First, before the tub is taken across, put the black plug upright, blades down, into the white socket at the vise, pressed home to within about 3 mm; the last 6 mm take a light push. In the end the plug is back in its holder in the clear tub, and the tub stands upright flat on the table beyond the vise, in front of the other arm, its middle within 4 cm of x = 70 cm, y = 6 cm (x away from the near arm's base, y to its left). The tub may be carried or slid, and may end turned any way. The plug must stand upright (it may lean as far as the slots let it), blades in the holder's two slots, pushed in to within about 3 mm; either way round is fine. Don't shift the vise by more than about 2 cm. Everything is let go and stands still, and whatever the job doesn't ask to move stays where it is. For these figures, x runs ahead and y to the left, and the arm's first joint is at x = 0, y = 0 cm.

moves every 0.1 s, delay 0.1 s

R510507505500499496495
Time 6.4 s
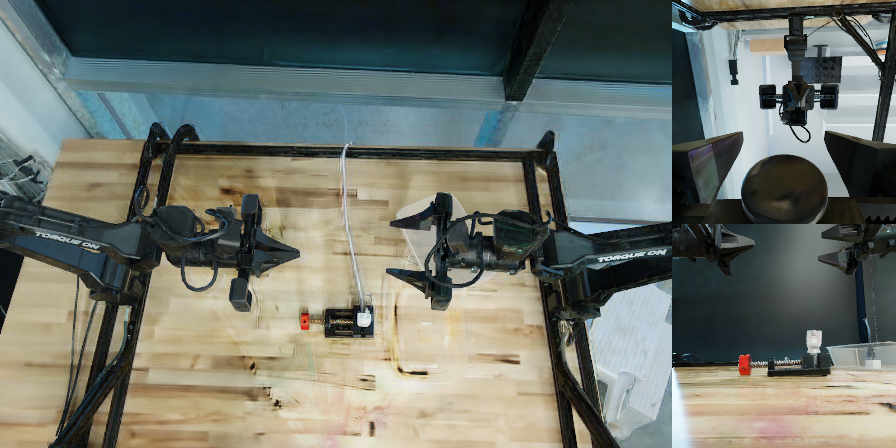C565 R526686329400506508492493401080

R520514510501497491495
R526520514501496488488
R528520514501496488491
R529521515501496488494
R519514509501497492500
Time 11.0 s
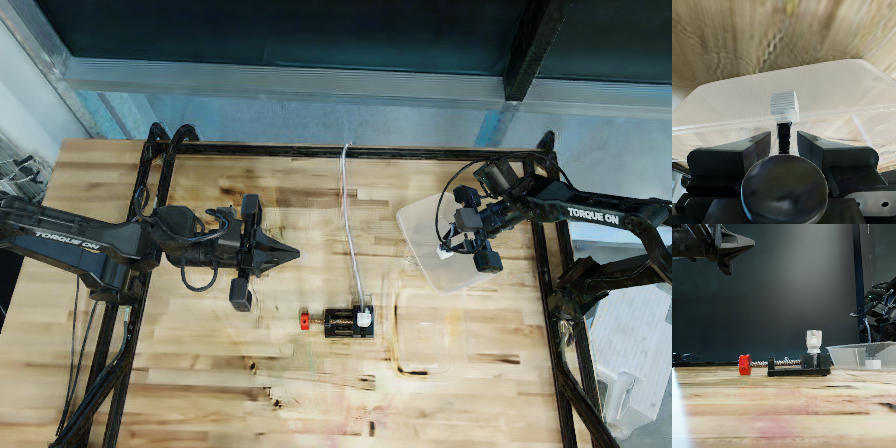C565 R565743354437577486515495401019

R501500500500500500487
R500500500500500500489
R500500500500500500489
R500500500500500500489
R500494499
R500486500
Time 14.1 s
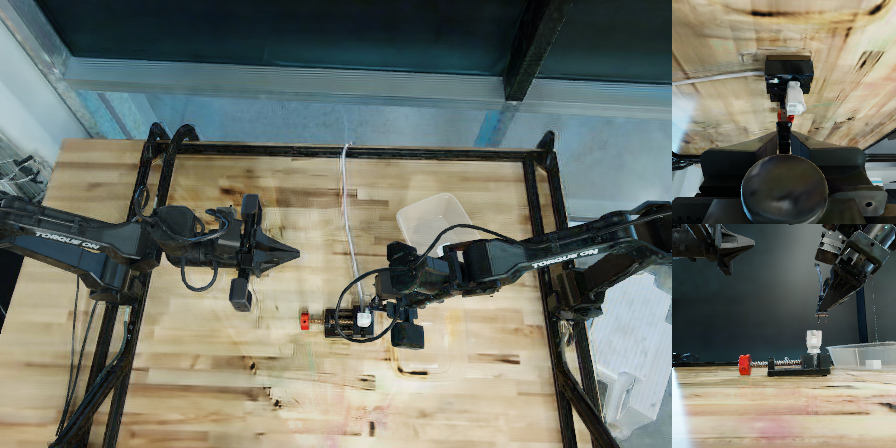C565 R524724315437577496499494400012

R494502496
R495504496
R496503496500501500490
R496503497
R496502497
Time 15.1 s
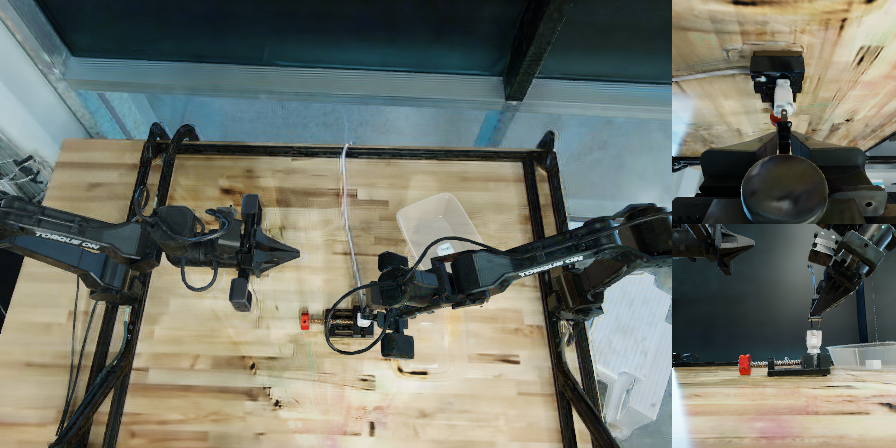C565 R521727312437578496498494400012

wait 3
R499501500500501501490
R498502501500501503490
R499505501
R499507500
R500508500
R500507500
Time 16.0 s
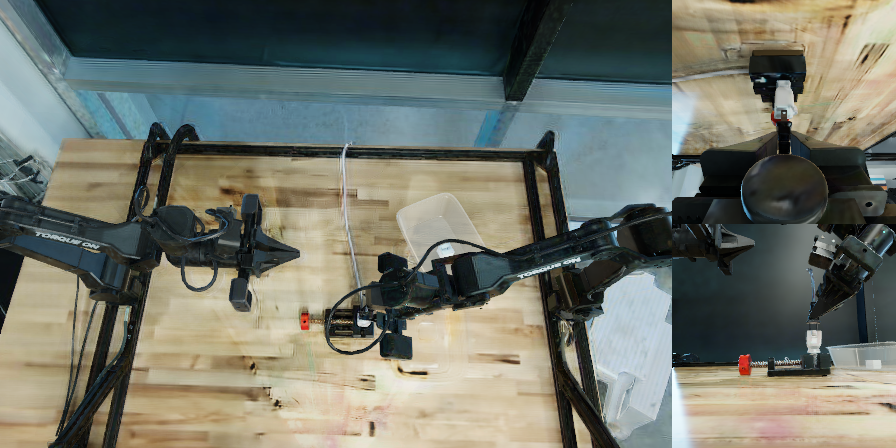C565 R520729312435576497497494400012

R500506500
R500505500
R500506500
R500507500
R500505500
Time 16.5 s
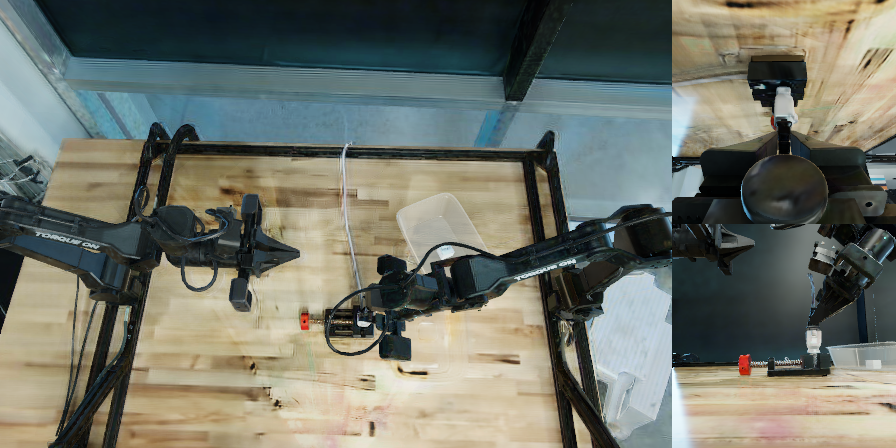C565 R520731312434575497498494400012

hold
hold
hold
R500500500500500500514
R501499500501500499505
R501499500500500499507
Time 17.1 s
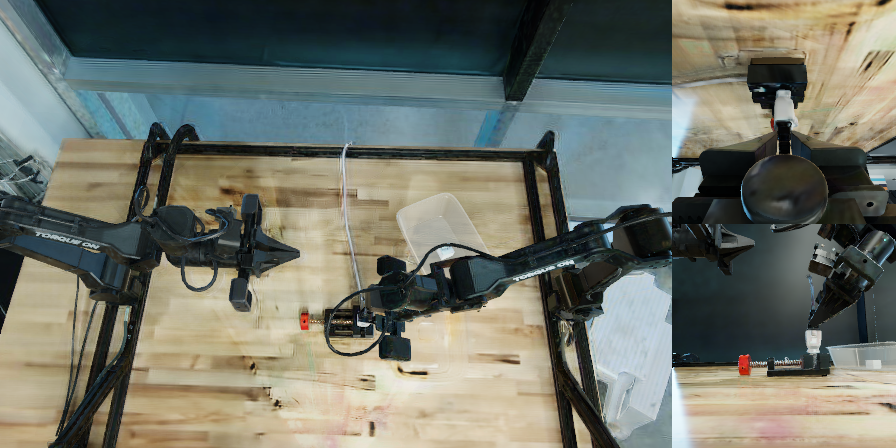C565 R520732312435576497497494400017

hold
hold
hold
hold
hold
R500500500500500501480
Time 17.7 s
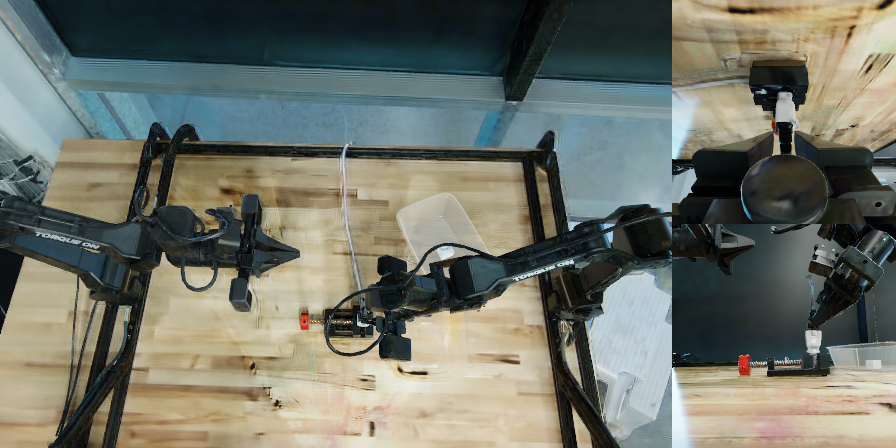C565 R520732312435576497497494400020

R499500500500500501480
R500500500500500500489
R500500499500500500489
R500500500500500500489
R500494500
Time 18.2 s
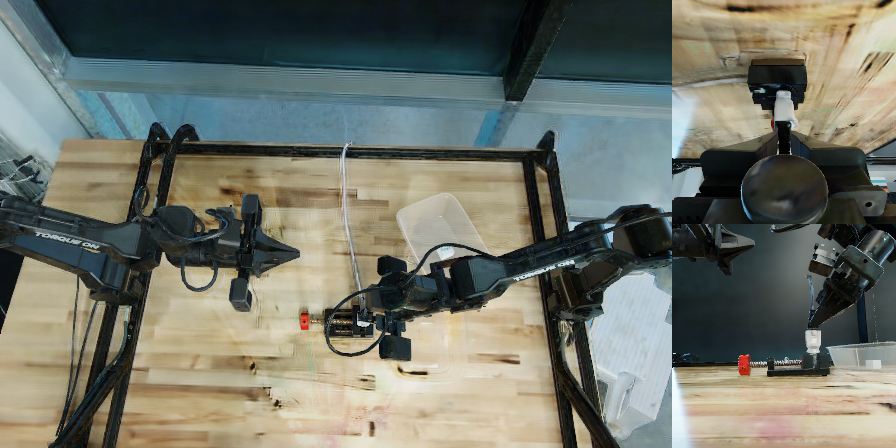C565 R520732312435576497497494400012

R499488500
R503481503
R506479507
R515486516500498500490
R523493522500497500490
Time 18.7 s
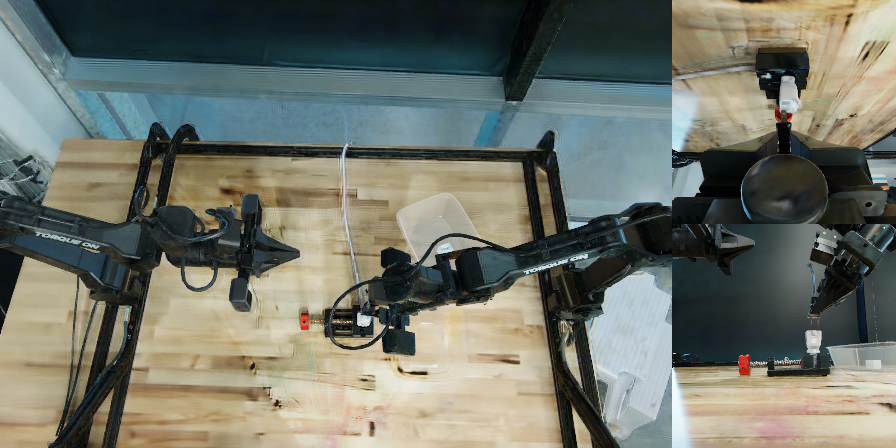C565 R522725314435576497497494400012

R523500521
R523501521501498499490
R525500523500497499490
R527501526500496500490
R517500517
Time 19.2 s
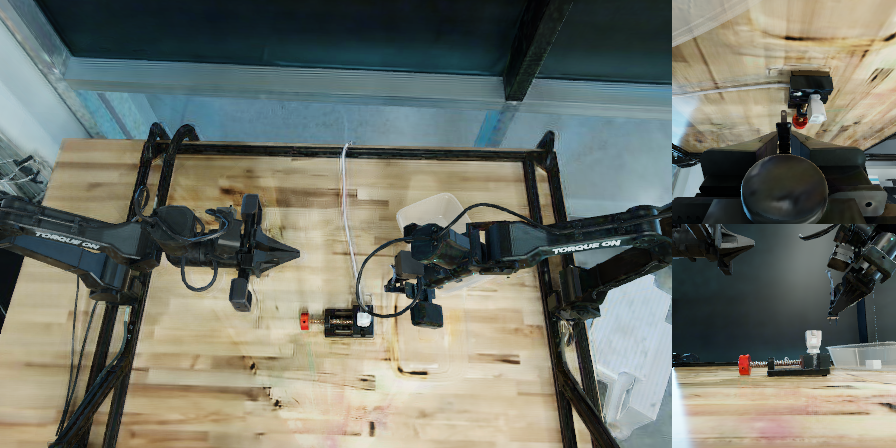C565 R534723326435576494502494400012

R518500517501498500490
R523500520
R528502526500498499490
R518502516
R517500517500498500490
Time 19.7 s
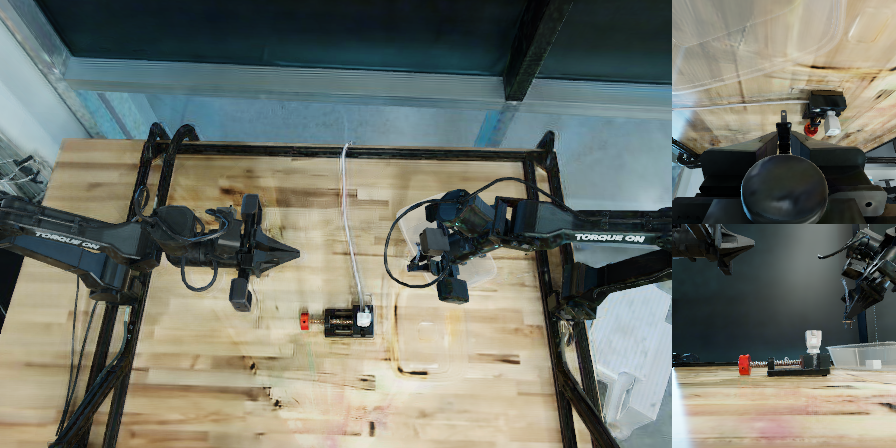C565 R545723336436576492506494400012

R522500520501497500490
R527501526500497500490
R518502516
R517507516500498500490
R521513518500497499490
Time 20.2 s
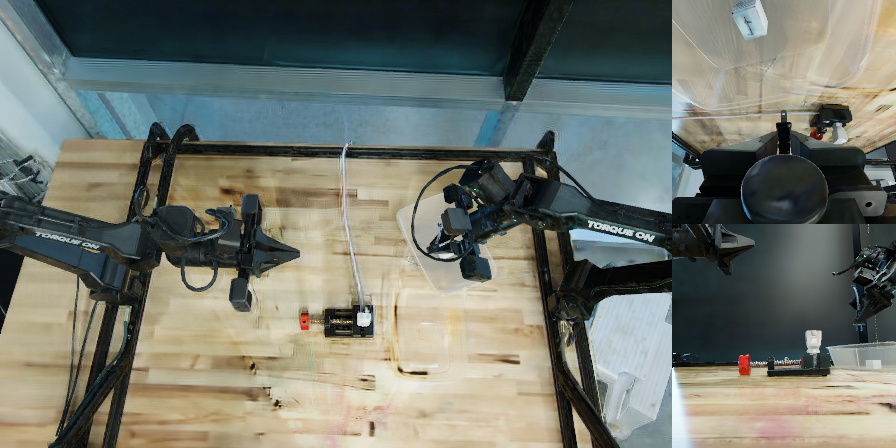C565 R555724345436576489509494401012

R522514521
R516517514500498500490
R511519509500498500490
R508519506
R506515506
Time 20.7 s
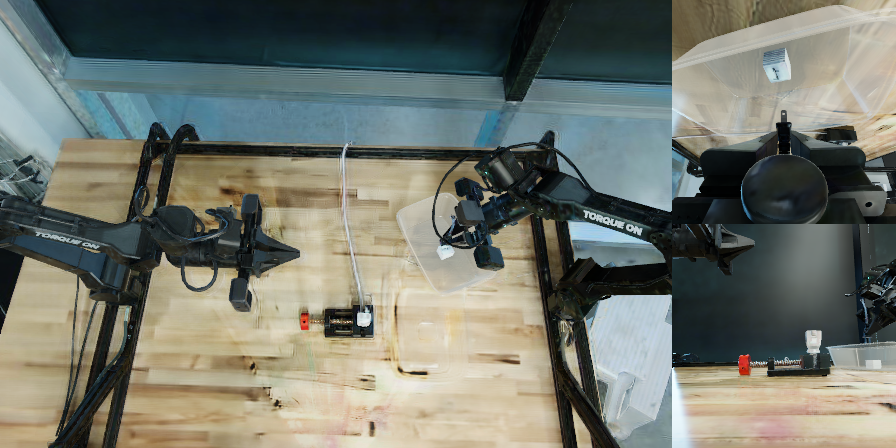C565 R563731352436576487513494401012

R505511504500499499490
R503509502
R501508501
R501508501
R501507501
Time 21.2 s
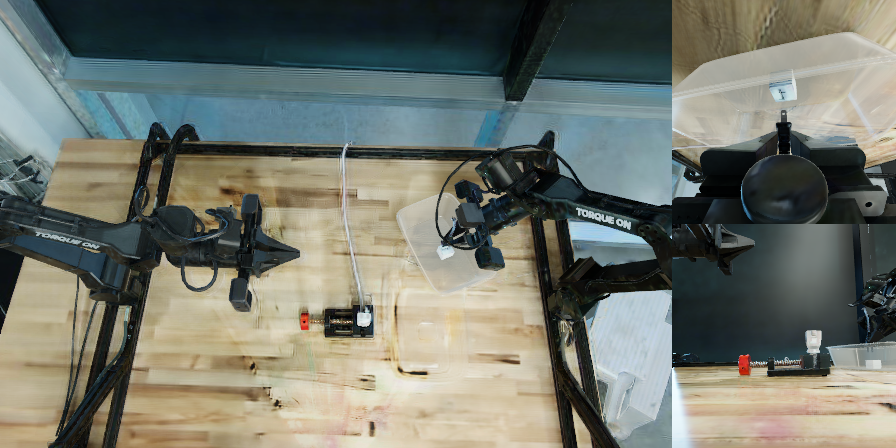C565 R564736354437576486514494401012

R502507500
R501506500
R501506501
R500504500
hold
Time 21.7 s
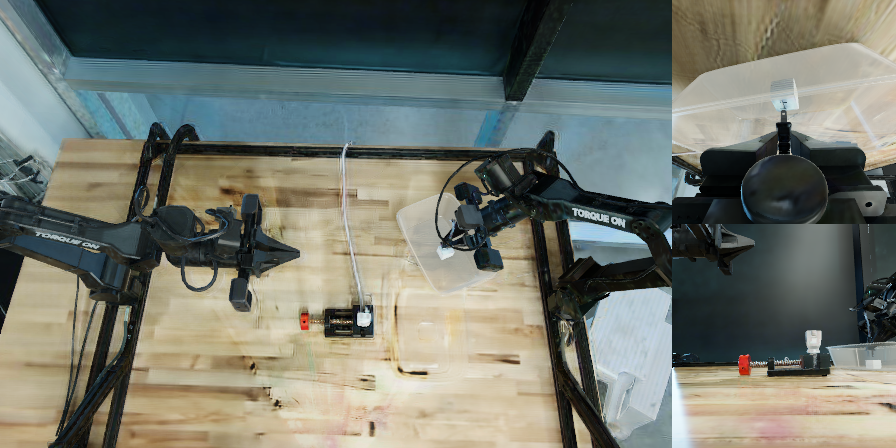C565 R565739354437576486514494401012

hold
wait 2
R502502500500500501490
R502503500
R501505501
R500506500
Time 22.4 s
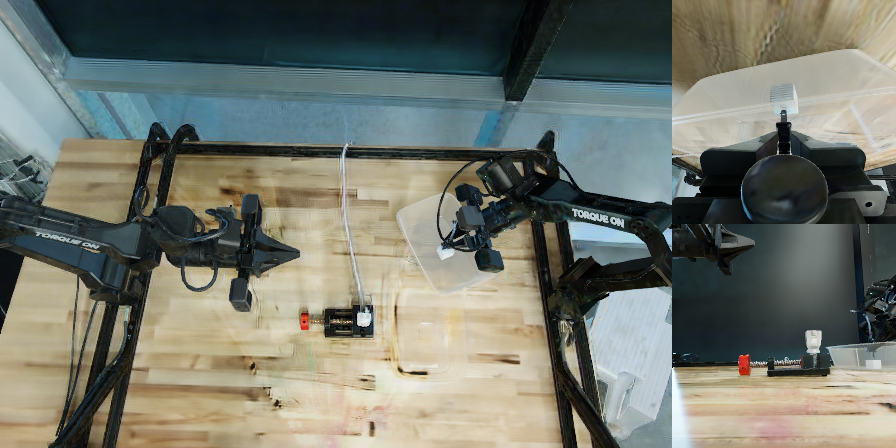C565 R565741354436576486514494401012

R500505500
R500504500
R501506500
R500505500
R500502500
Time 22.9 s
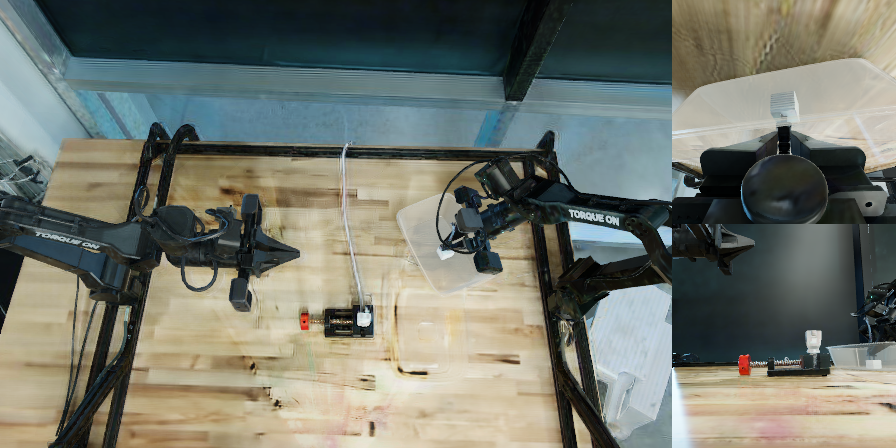C565 R565743354436576486514494401012

hold
hold
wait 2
R500500500499500501515
R500500500499500500515
R500501500500500500513
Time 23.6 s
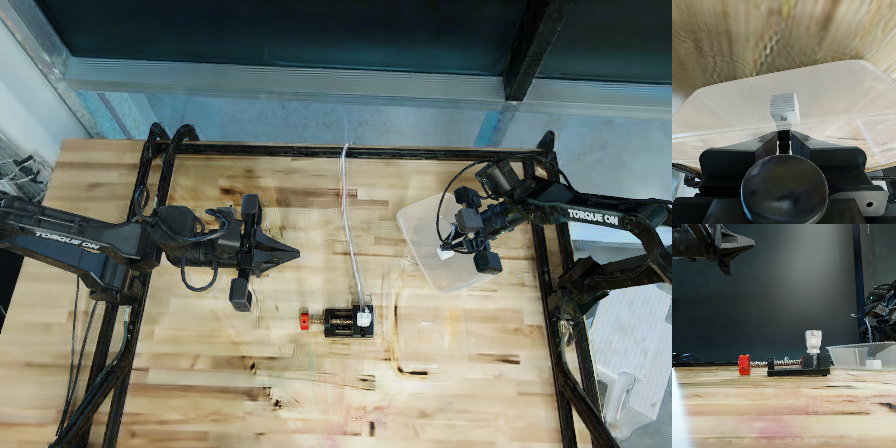C565 R565743354436575486514494401019

hold
hold
hold
hold
R506491501500500500506
R513484502501500499506
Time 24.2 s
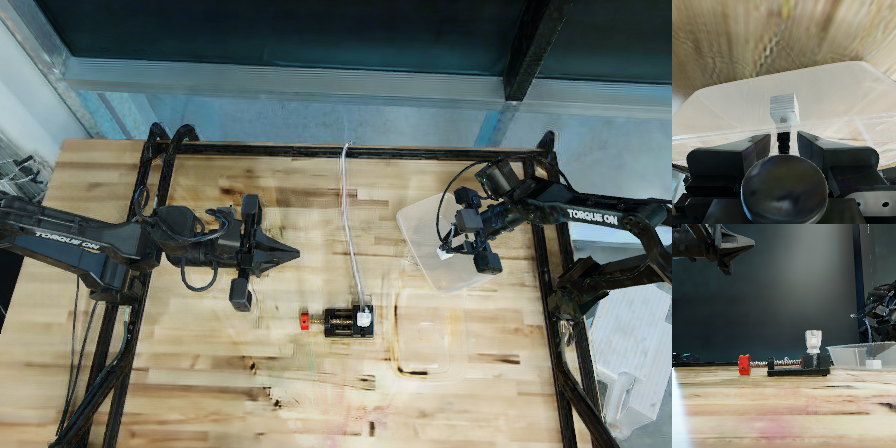C565 R566743354436575486514494401027

R516481498508499497500
R516482493514498496500
R511486485518498495500
R508491479518498494500
R506494476517498494500
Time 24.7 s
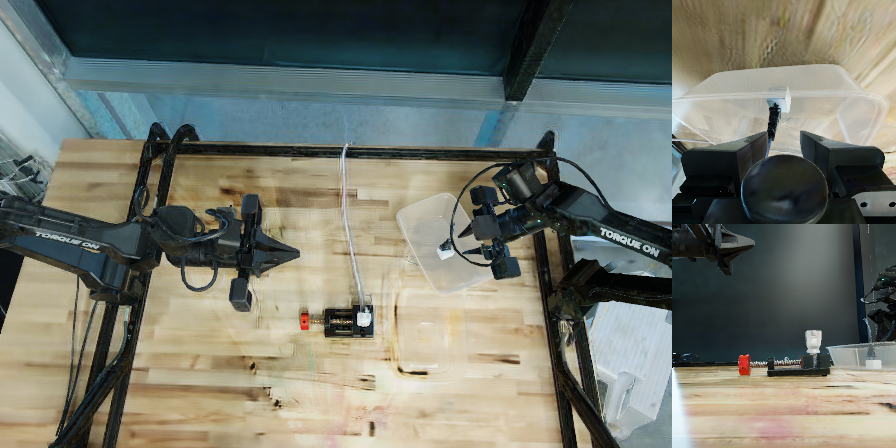C565 R572735350441581499518512402031

R505495476517498495500
R504495475517498495500
R504495476516499495500
R503497486511499497500
R502497488509499498500
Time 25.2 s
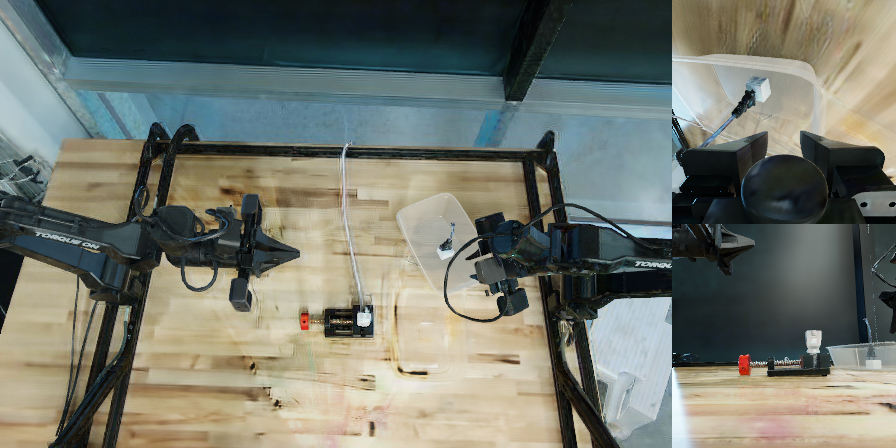C565 R574731339449584520524536410031

R502497487509499497500
R502497487510499497500
R502497491507500498500
R501500493505499498500
R501503494505500499500
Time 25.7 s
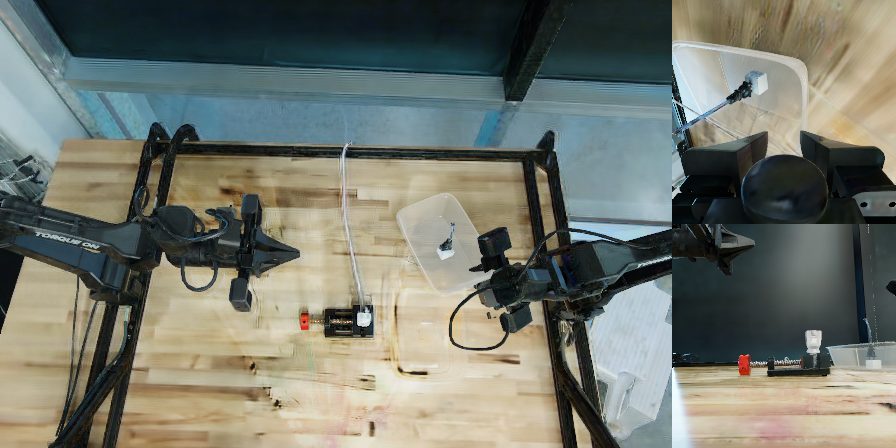C565 R575730333453583531528547416031

R501504494505500499500
R501504495504500499500
R501503496503500499500
R501503496504499499500
R501502497503499499500
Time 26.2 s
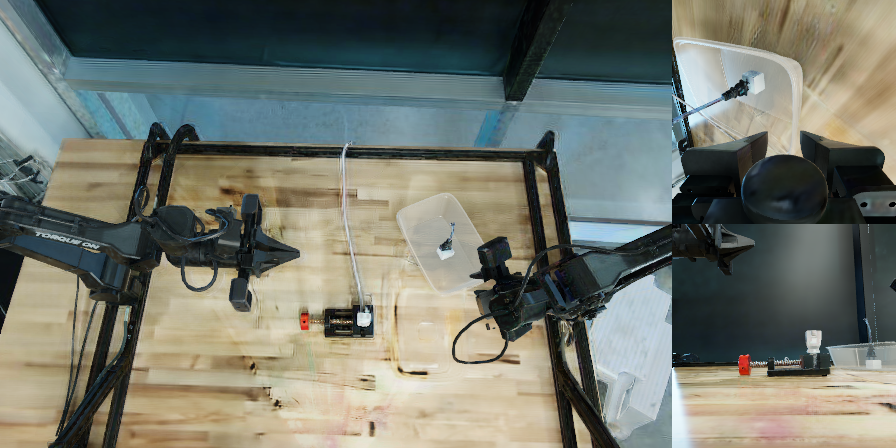C565 R575731331454581536530552420031

hold
hold
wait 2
R498507501
R496513503
R496514504501500500495
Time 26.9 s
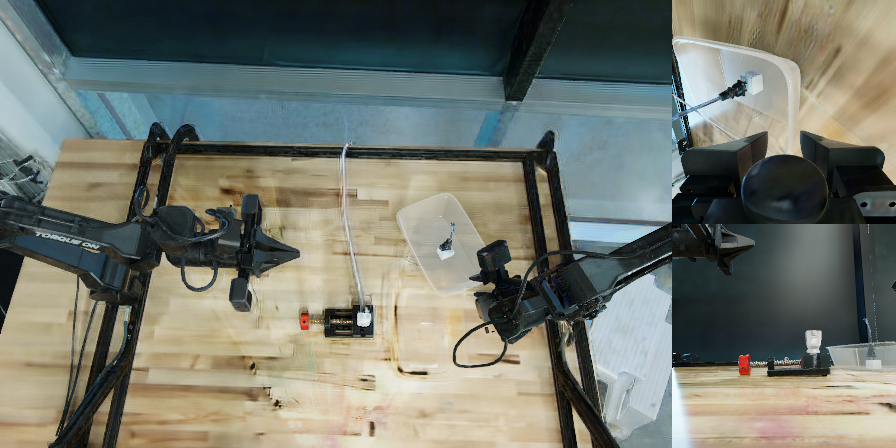C565 R575733331455581538530554421031

R497512503501499500495
R497510503500500500488
R496508504500500500491
R498505502500500500477
R500502500500500500481
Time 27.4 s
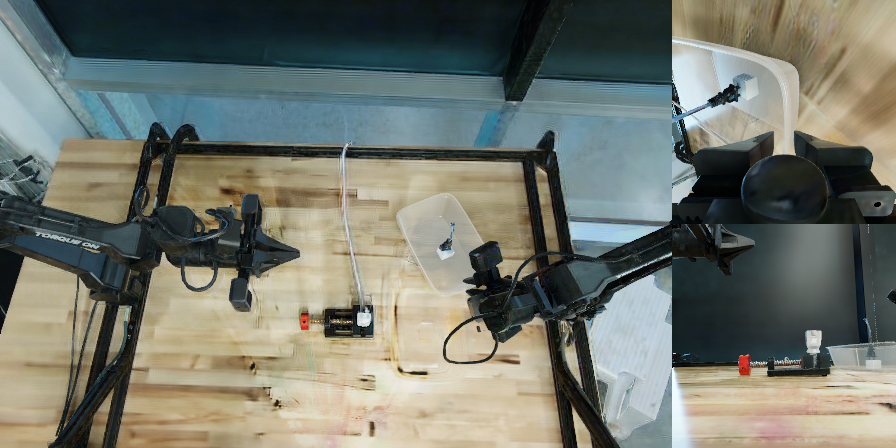C565 R573738333454580538530554422014

R500501499500500500492
hold
hold
hold
R501496500
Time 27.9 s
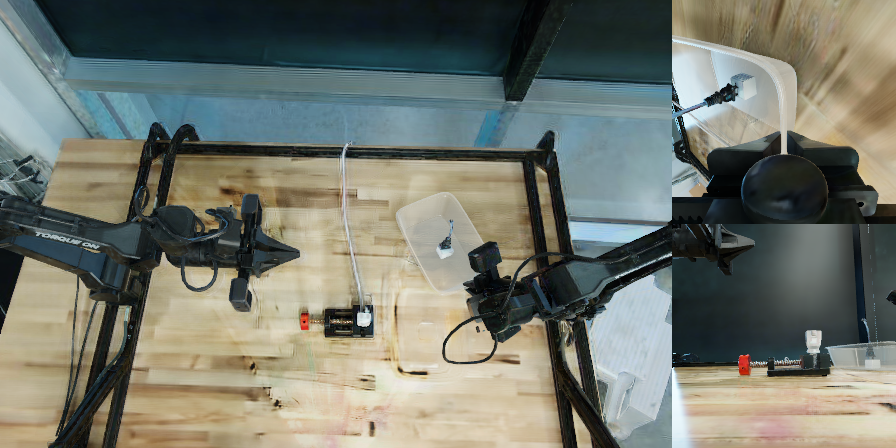C565 R573739333454580538530555422005

R501492500
R500487500
R499483500
R499489500
R499496500
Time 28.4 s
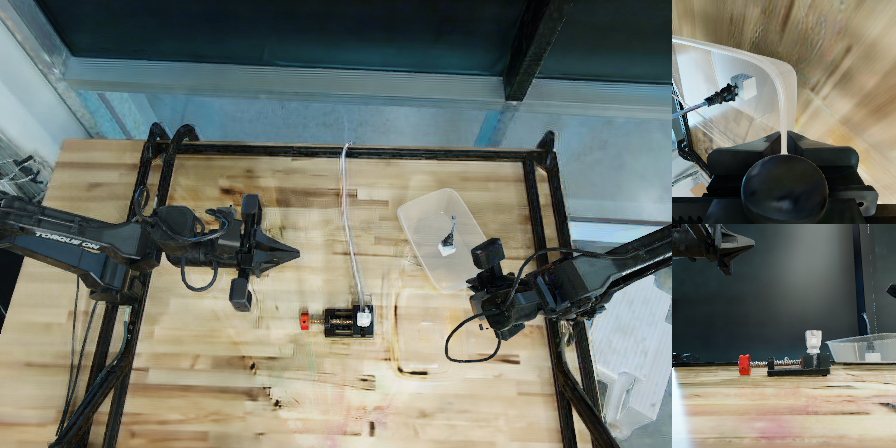C565 R573734333455580538531554422005

hold
hold
hold
R497497500
R494494500
R485492501500498500496
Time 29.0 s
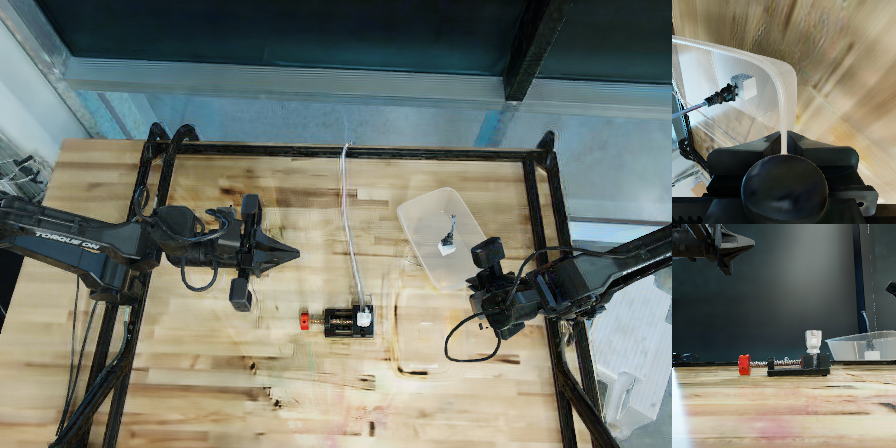C565 R573733332454580538530554422005

R478492502500496500496
R470492502500495500496
R466491501500494500496
R476494501500496500496
R475493498500496500496
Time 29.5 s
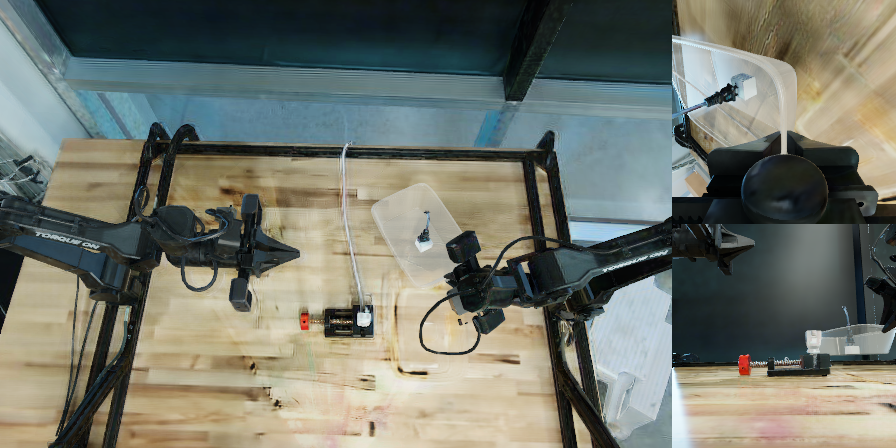C565 R560729334452581535536554424005

R470493496500496500496
R464490496500495501496
R464491495500494501496
R464491493500494500496
R464491491500494500496
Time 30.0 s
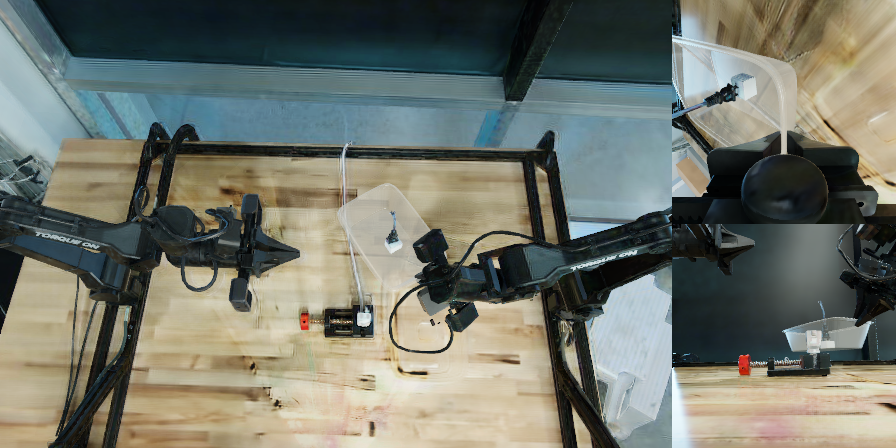C565 R544726332450581531542554427005

R476494493500496501496
R477496492500496500496
R471496490500495500496
R465495487500495501496
R477497492500497501496
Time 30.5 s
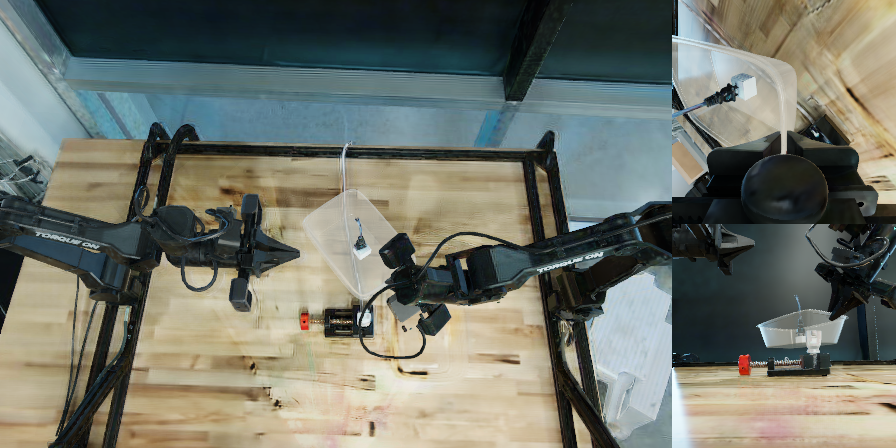C565 R529724329447581526548554431005

R476498490500496500496
R471499487500495500496
R465499484500494500496
R478500489500496500496
R478499488500496501496
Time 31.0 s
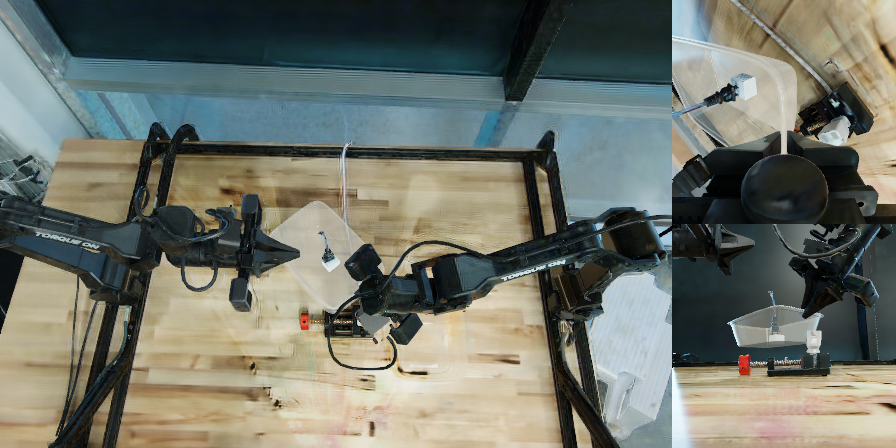C565 R515724323445581522553554435005

R473500484500495500496
R466500482500495500496
R478499488500496500496
R479500488500496500496
R473500484500495500496
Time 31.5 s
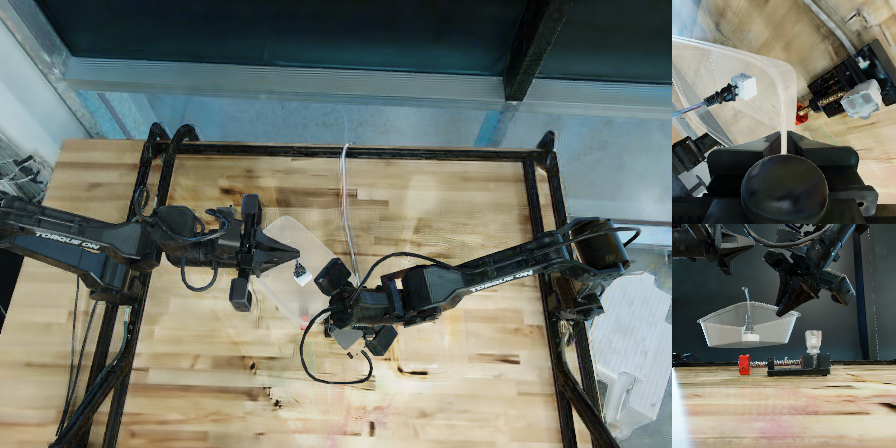C565 R503724317444581518558554439005

R467500480500494501496
R478499486500496501496
R479501486500496500496
R474501483500495500496
R468501480499495500496
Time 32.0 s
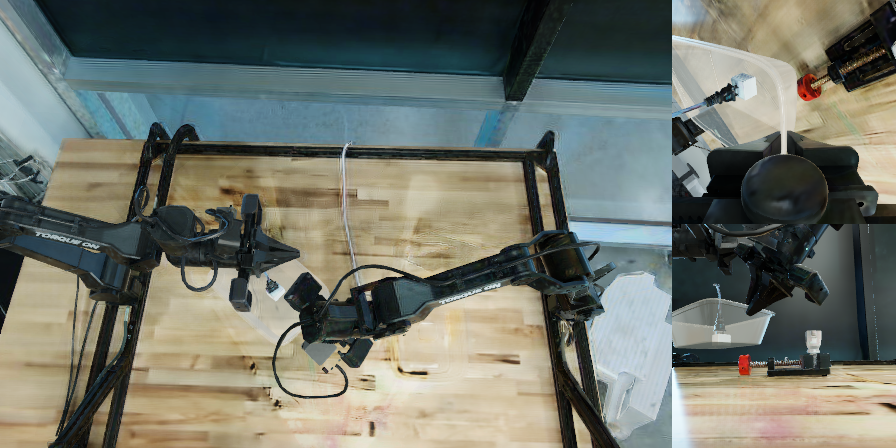C565 R490725310443581514562554444005

R469506480500495500496
R470509481500495501496
R479508488500496501496
R483509489500496500496
R485510490500497500496
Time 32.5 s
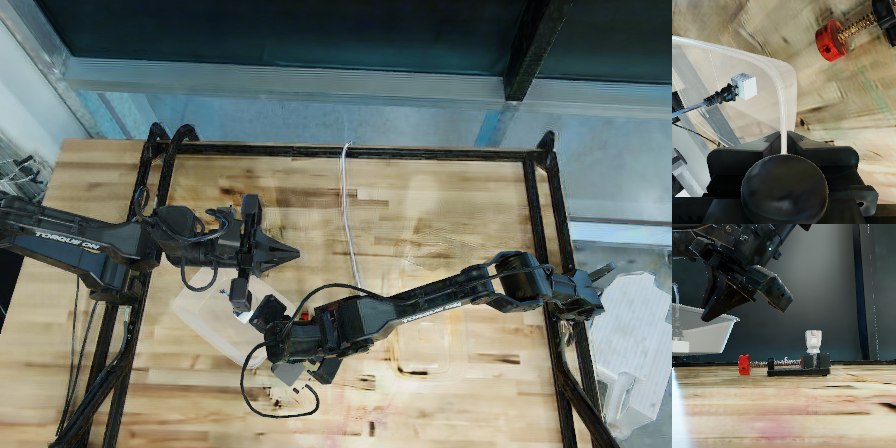C565 R476730302442581509567554449005

R488507492
R491508495
R493509496500499500496
R496507497
R498506499
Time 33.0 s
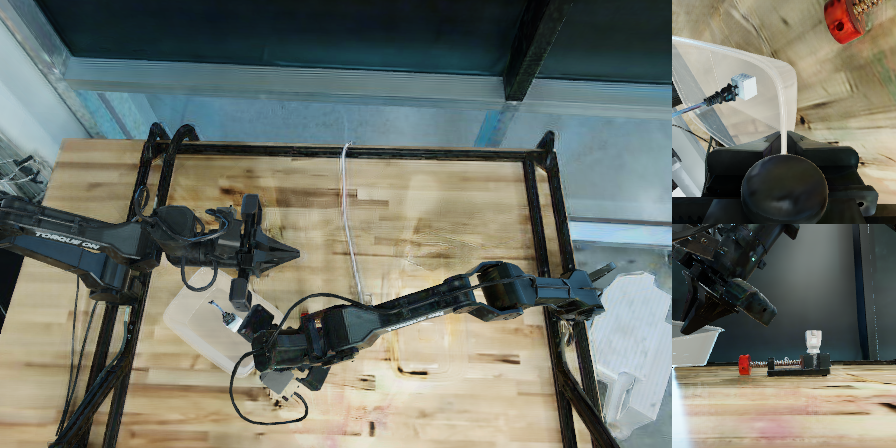C565 R471735299442581507569554451005

R498505499
R498506499
R499506499
R500504500
R500504499
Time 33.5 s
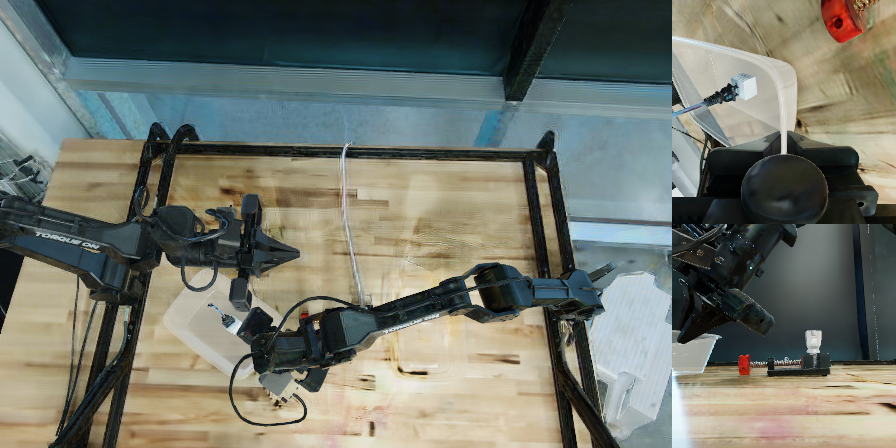C565 R470738299442581507569554451005

R500505499
R500505499
R500504500
R501503500
hold
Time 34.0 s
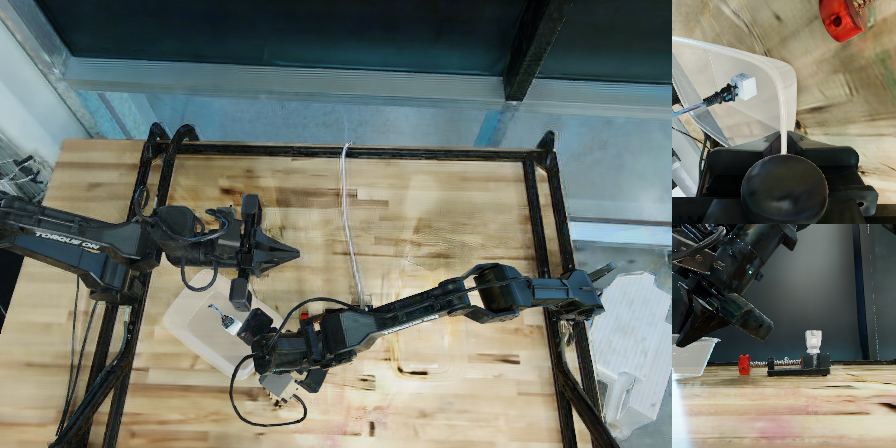C565 R470739299441580507568554451005

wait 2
R501502500
hold
R500501500500499500520
R500500500500499500520
R500501500500500500516
hold
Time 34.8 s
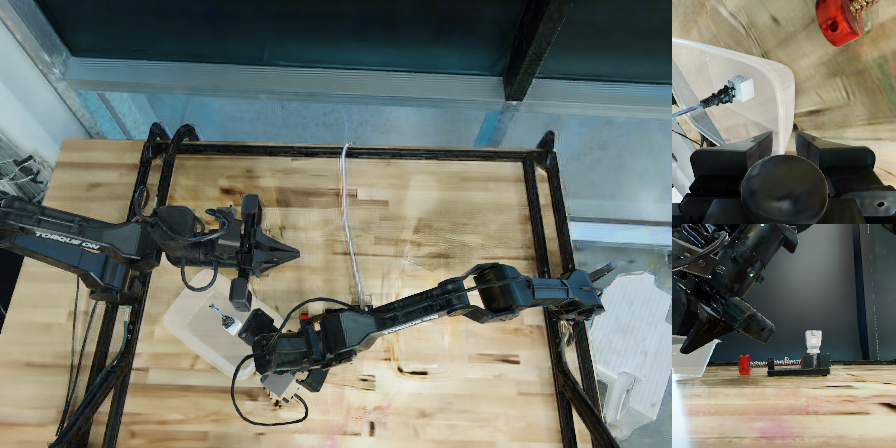C565 R471740299442581507569554452023

hold
hold
hold
R504492499
R509485499
R515478497500501500505
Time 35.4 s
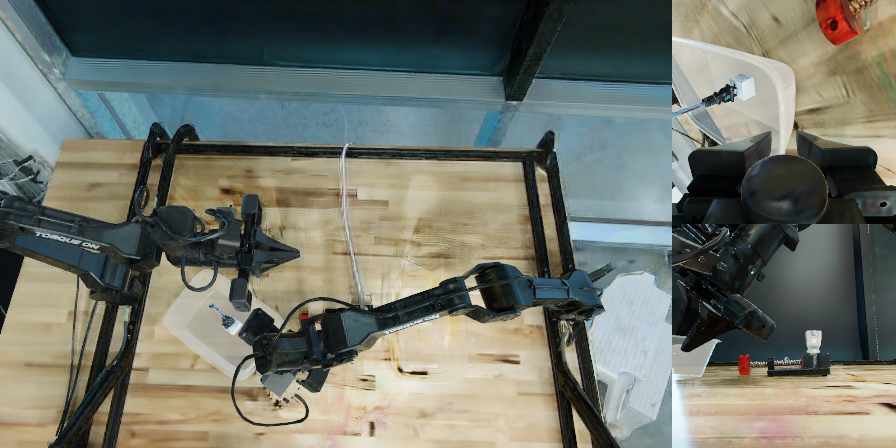C565 R471738299441581507569554451024

R519476494500501500505
R520477492
R520477493
R512486496
R505496499
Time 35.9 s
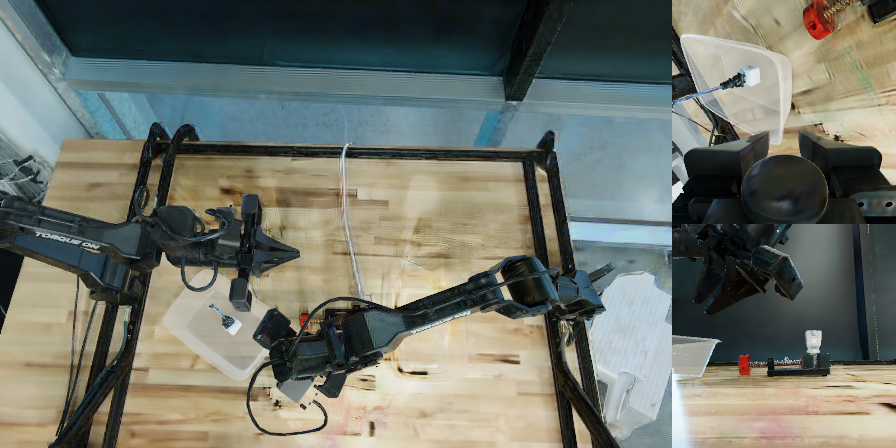C565 R480726295441580507568554451029

hold
hold
hold
hold
hold
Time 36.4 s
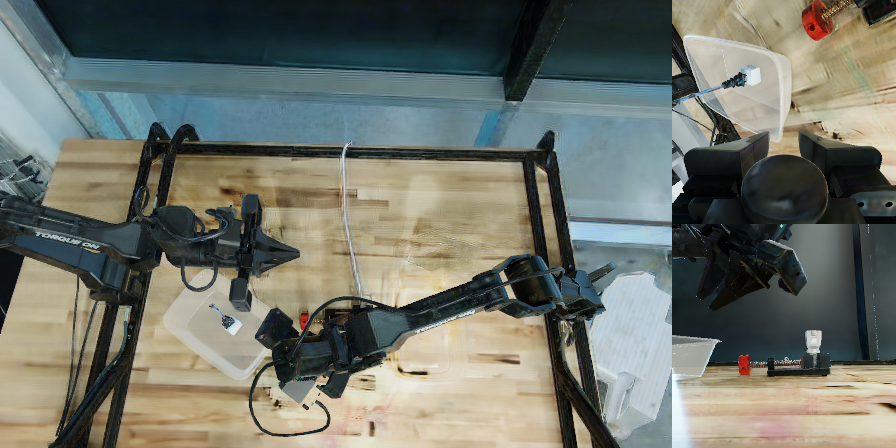C565 R480725295441581507568554451029

hold
hold
hold
hold
hold
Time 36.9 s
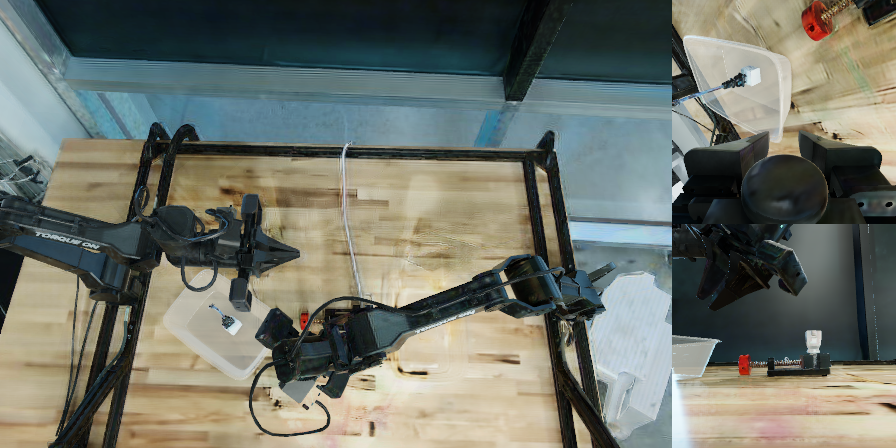C565 R480726295441581507568554451029

hold
hold
hold
hold
hold
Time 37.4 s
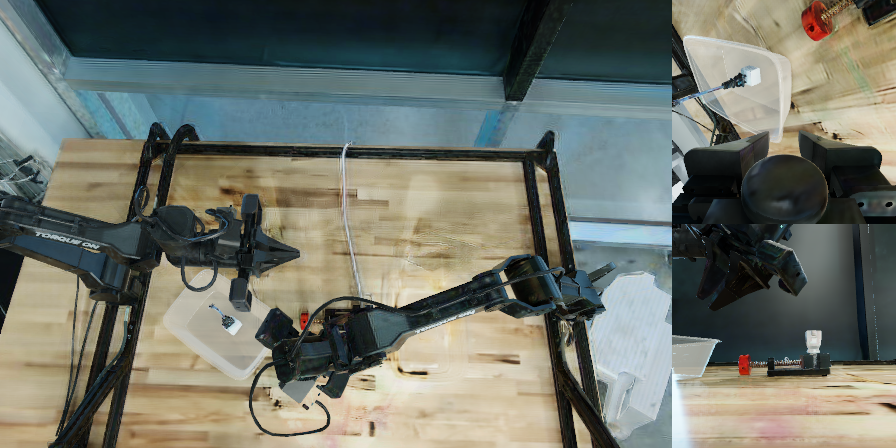C565 R480726295441581507568554451029

done
